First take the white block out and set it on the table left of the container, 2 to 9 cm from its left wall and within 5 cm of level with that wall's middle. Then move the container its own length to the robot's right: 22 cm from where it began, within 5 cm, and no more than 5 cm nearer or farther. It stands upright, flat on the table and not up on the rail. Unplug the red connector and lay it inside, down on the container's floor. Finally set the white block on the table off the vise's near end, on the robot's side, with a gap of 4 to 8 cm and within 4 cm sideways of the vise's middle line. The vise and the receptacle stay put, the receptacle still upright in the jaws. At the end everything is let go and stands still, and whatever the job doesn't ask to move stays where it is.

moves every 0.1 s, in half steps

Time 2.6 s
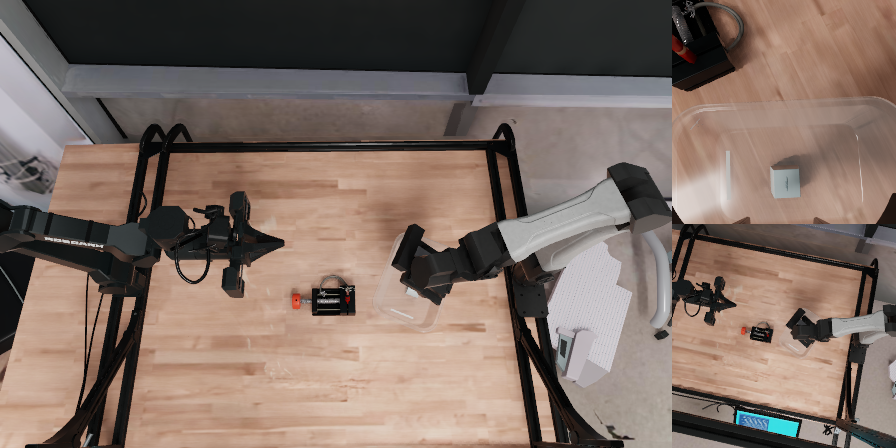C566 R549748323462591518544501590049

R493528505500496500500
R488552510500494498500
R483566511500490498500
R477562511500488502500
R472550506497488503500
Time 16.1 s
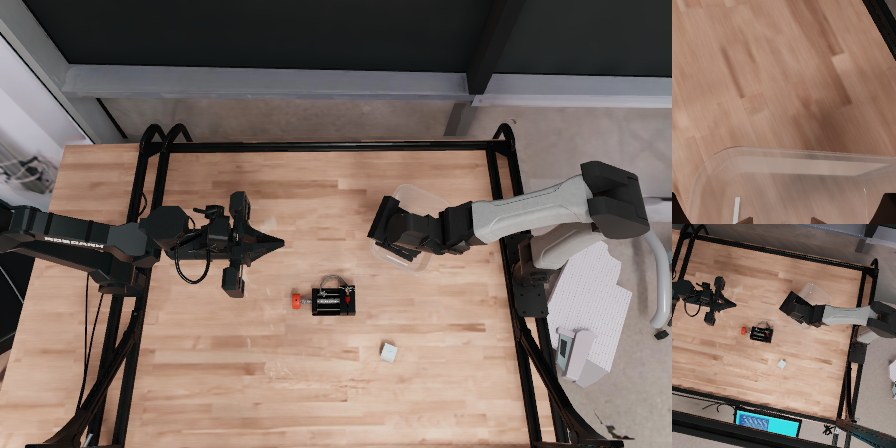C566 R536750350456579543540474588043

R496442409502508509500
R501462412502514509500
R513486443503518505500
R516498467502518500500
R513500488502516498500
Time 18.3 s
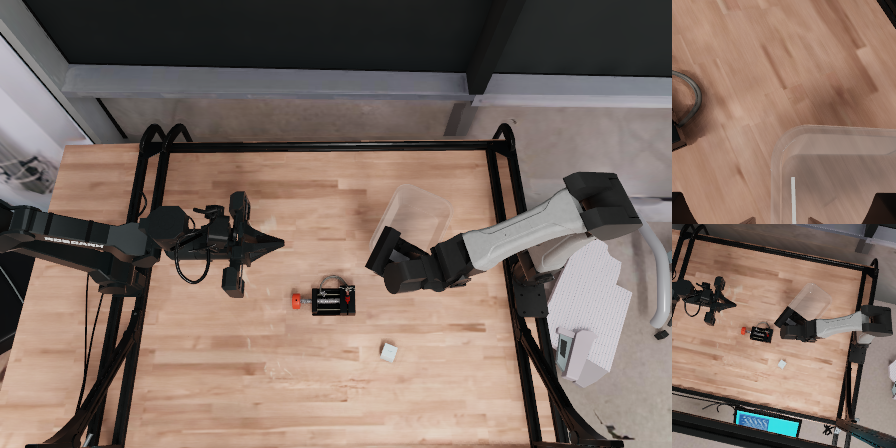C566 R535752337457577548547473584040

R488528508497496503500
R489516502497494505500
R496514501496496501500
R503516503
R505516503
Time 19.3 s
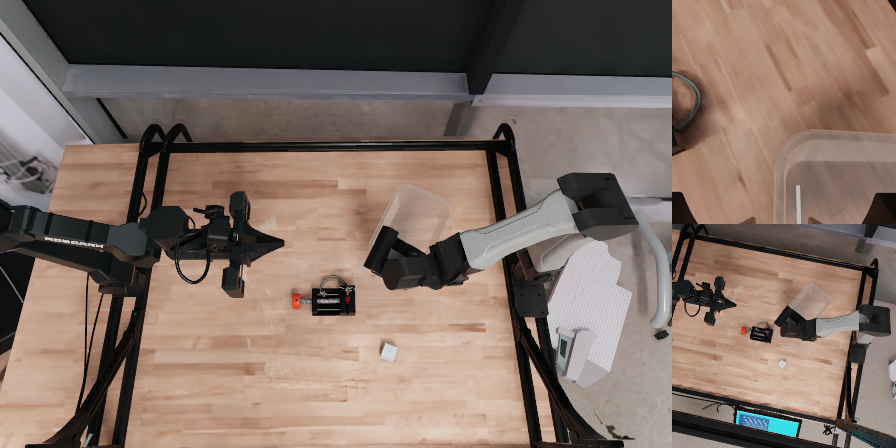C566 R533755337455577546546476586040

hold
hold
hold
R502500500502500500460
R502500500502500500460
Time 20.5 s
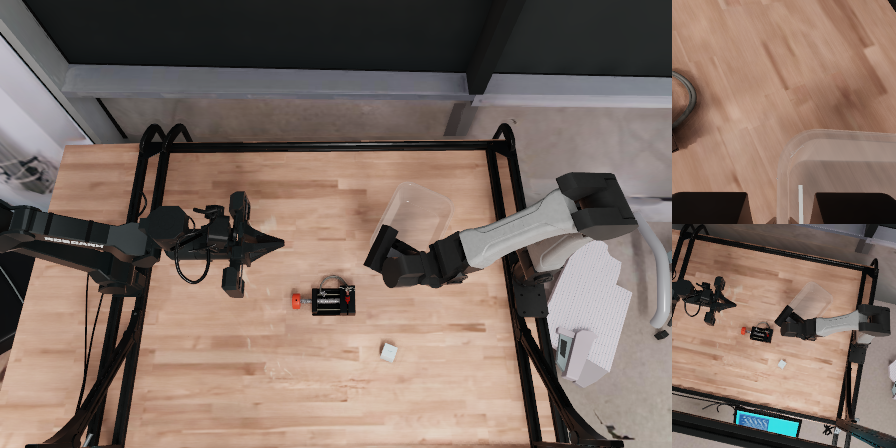C566 R534755338456577546545475586007

R496468591500502502494
R494474599
R492484590499494504494
R490498563499488504494
R488504546499486504494
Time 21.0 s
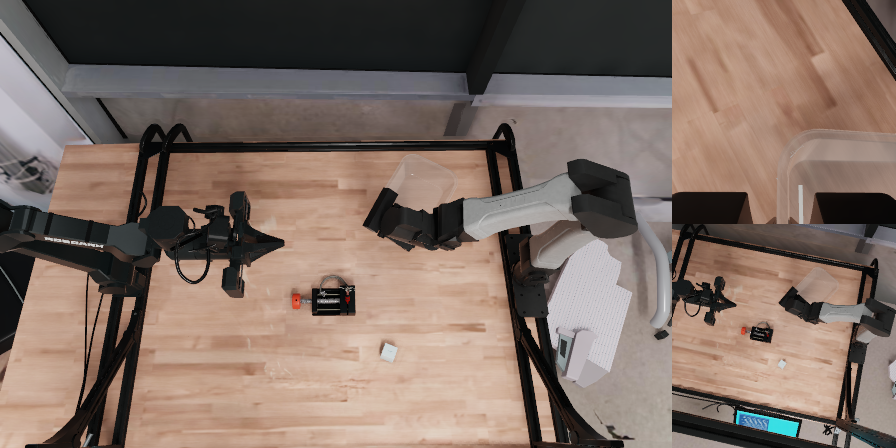C566 R535754359459577548550474583007

R484506525499488504494
R483508513499490504494
R485506503499492504494
R492504500499494504494
R494500501
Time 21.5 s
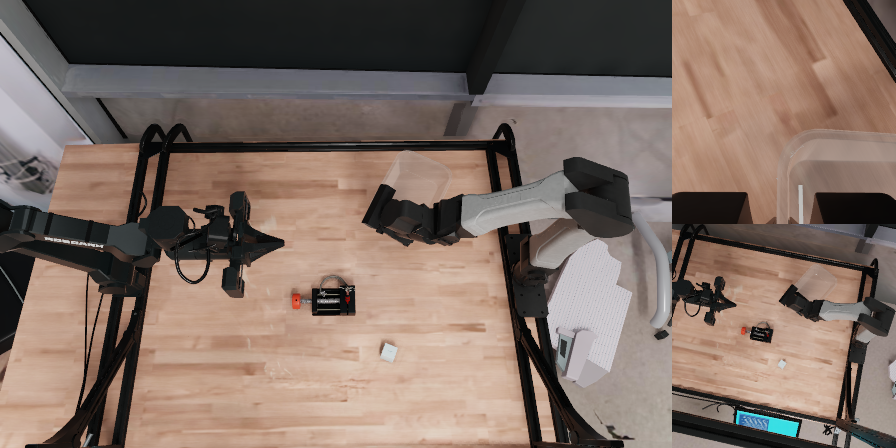C566 R534755361457577547547475585007

R494498501
R494496501
R496496501
R498498502
R498498500
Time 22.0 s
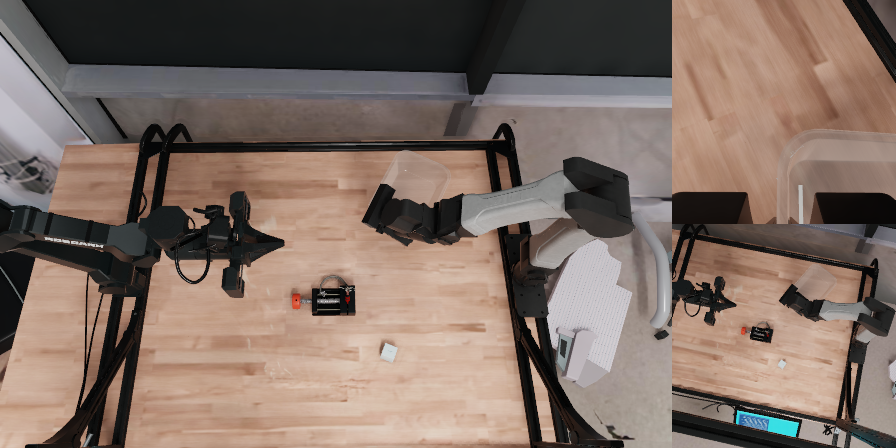C566 R533755361456577546546475585007

hold
hold
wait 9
R500498500500500500528
R500498500500500500528
R500500500500500500525
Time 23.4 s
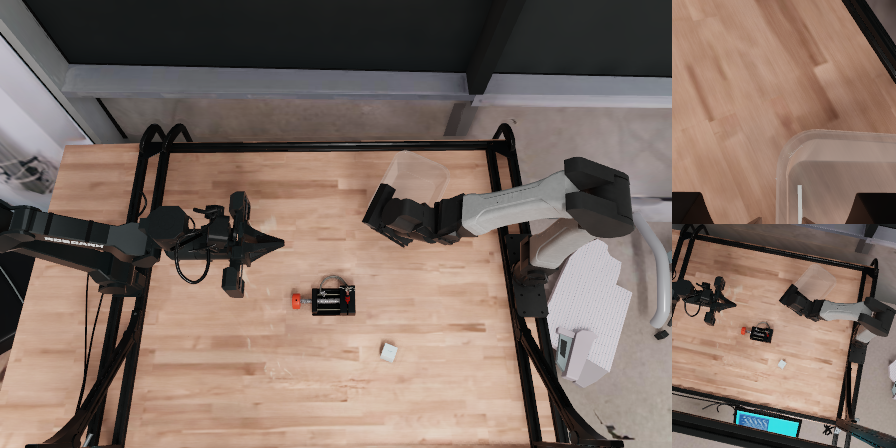C566 R533755361455577546546476585034

hold
hold
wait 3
R501486496
R502470492502498502500
R500434473504492511500
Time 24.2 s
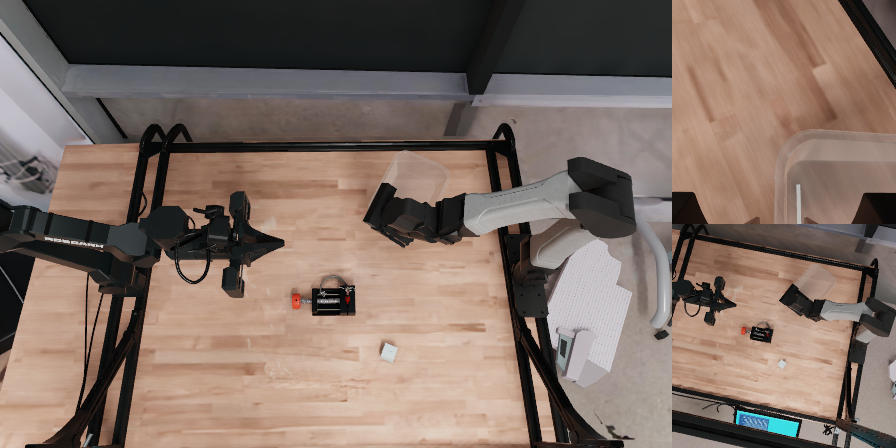C566 R533754361455576546546476585034

R496404454508486520500
R484416415505468534500
R477444390504456540500
R476486376497446540500
R467504370493440541500
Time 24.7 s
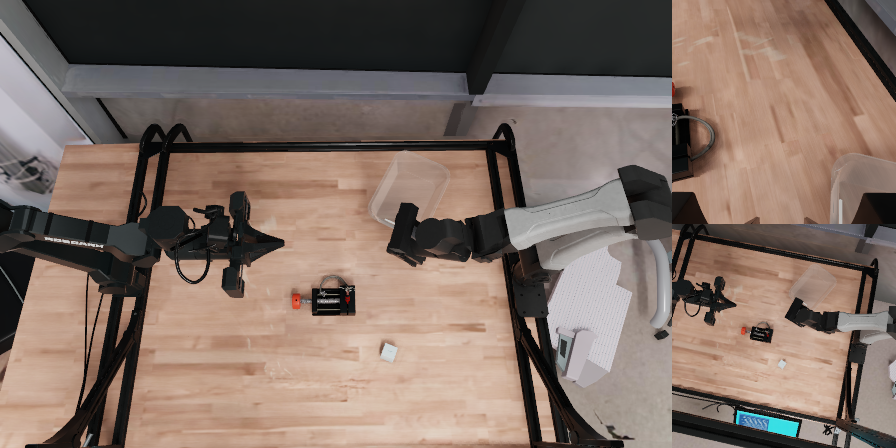C566 R531741342427561531527484595034

R447502369487438550500
R427488367483438560500
R412486390479444559500
R403492411480450555500
R415486440482462545500
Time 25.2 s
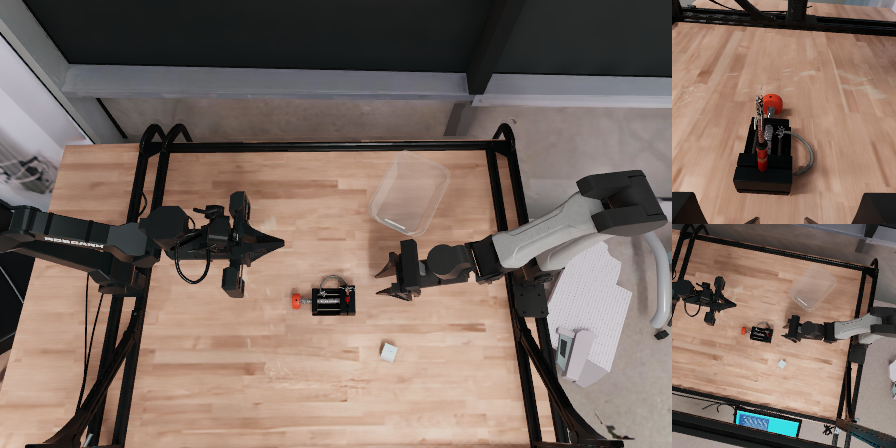C566 R521749322410544497496497600034

R432476463487474540500
R454460477491484533500
R469464485495490523500
R485480493497494514500
R492494498
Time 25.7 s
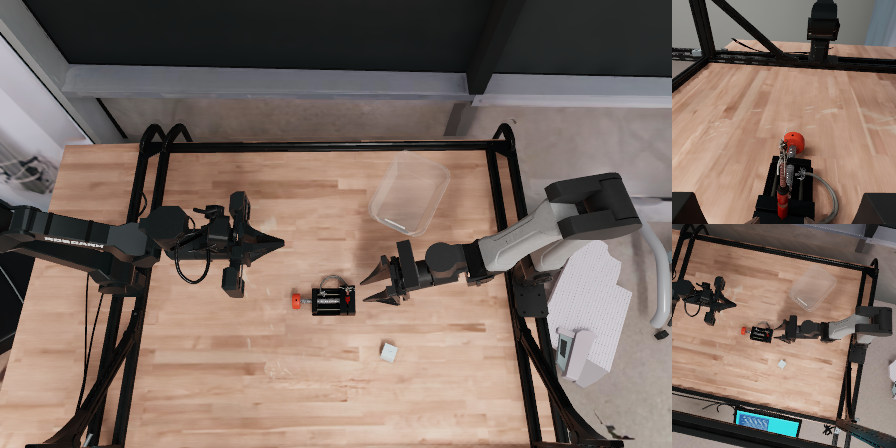C566 R514744318405528487487501599034

R496504501
R499510504
R502512502
R502508502
R500504500
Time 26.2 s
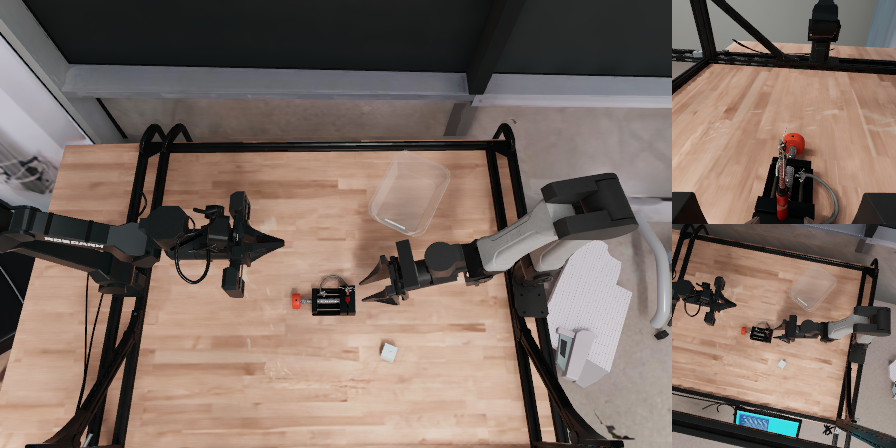C566 R514745318405528487486501599034

hold
hold
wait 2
R484504498
R470510497
R454512494
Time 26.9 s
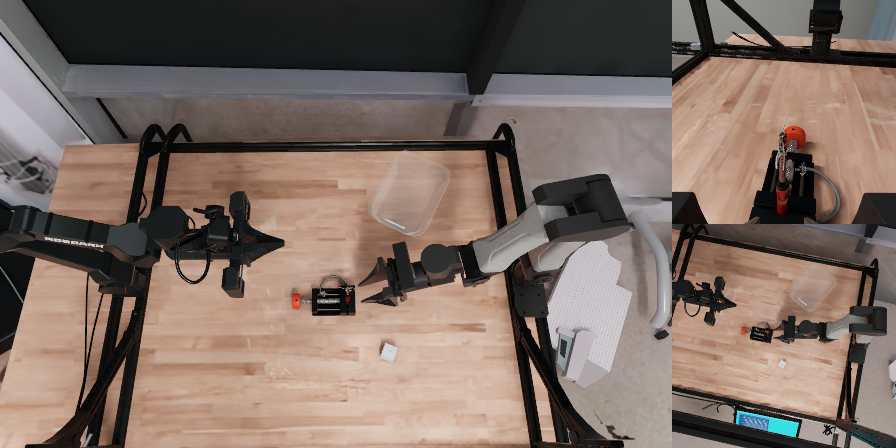C566 R514748318406530487486501599034

R440500493
R444486494498500508500
R454480494498500508500
R472480498499500506500
R482484498
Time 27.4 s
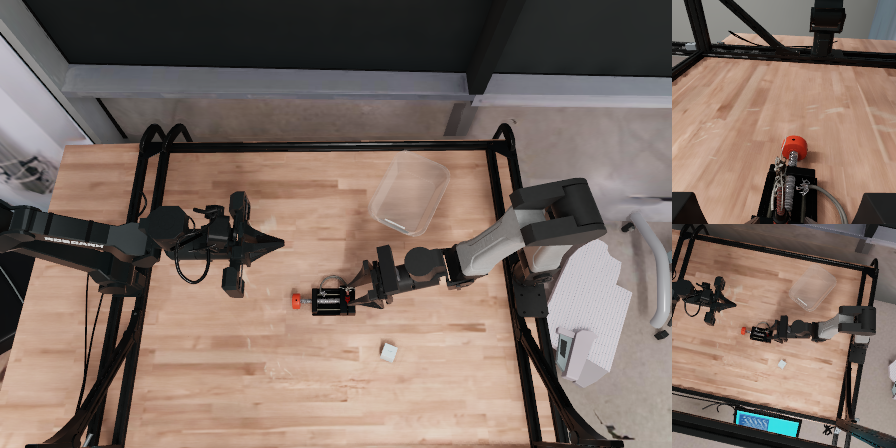C566 R506750317406530487487501599034

R486488497
R488490497
R488490497
R488490497
R490490498
R494496499
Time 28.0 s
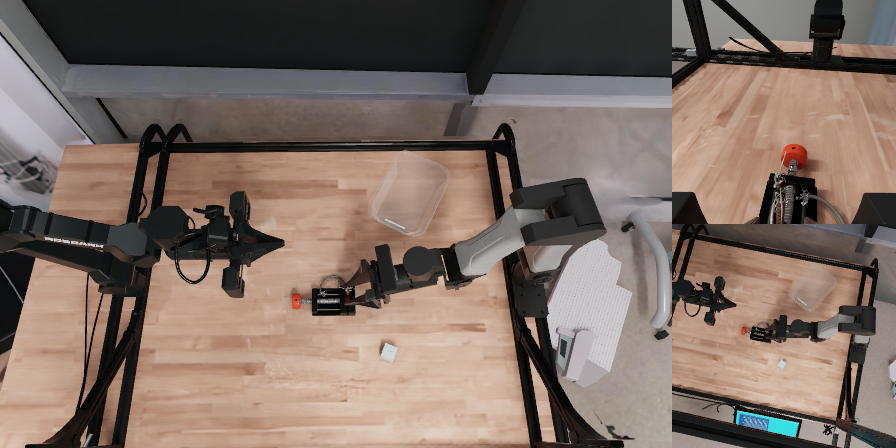C566 R505748317405529487487501599034

hold
R502504500
R502504500
R502504500
R502504500
R502504500
R502504500
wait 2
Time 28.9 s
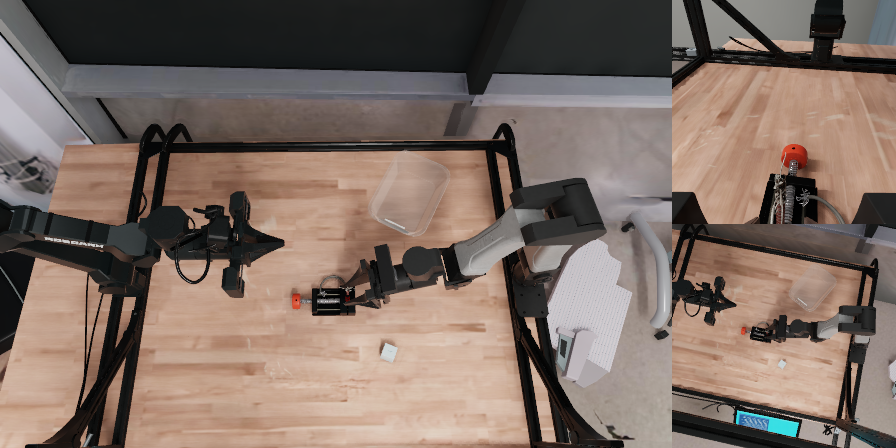C566 R505748317405529487486501599034

hold
R500500500500500500466
R500500500500500500466
R500500500500500500479
R500500500500502500492
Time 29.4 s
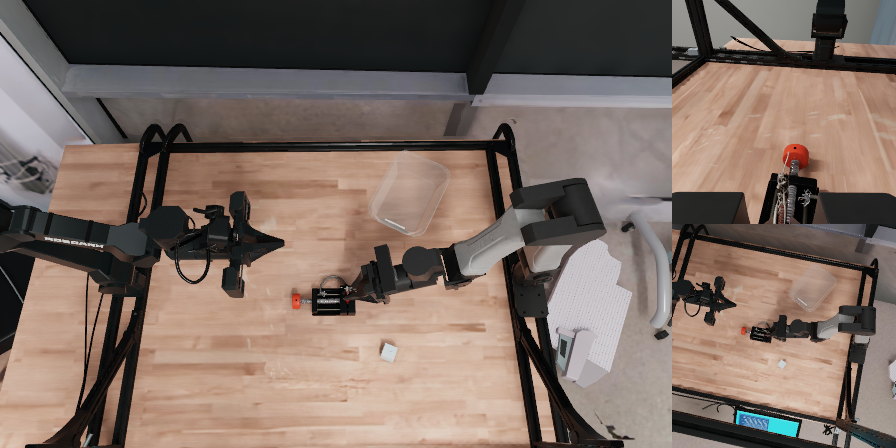C566 R505748317405529486486501599009

R500500502500502500492
R500500502500502500492
R504494501
R508488502
R510444502
R512402503
R512394509500508498492
R513392515501514504492
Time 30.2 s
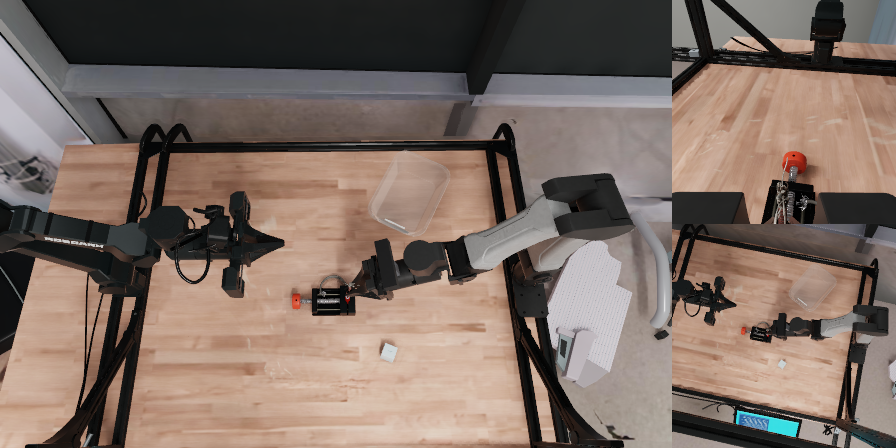C566 R506737317406530487487501599009

R522434531501530488492
R536494549501544466492
R545526549499546457492
R545530545498542463492
R536520531499530475492
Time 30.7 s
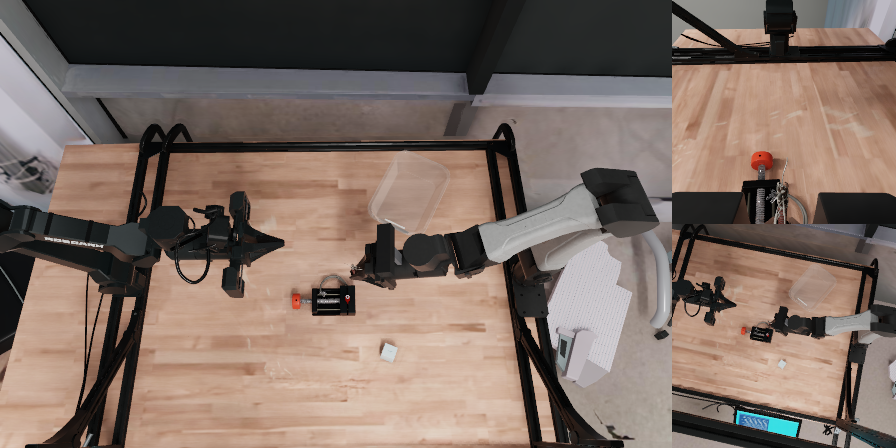C566 R509733325410544508509500600009

R525508518499518487492
R515494507499510496492
R504482501497506503492
R500478498499504506492
R497474495498502508492
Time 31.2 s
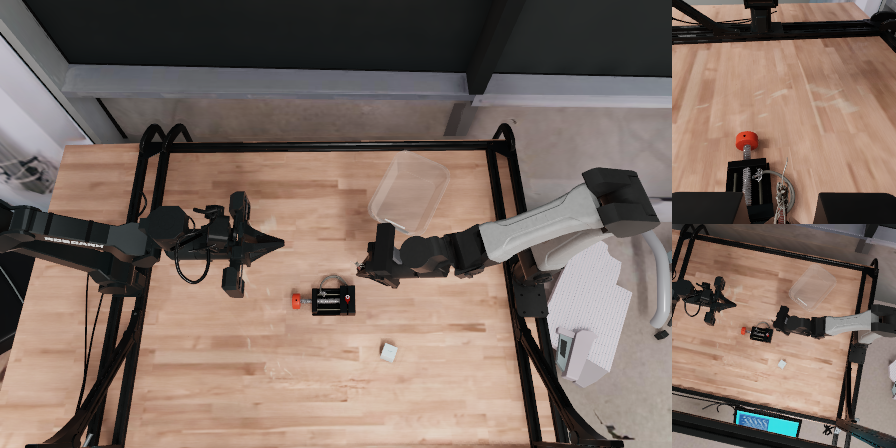C566 R512736327414549513514499599009

R497476495498502508492
R497482497499502506492
R498492500
hold
hold
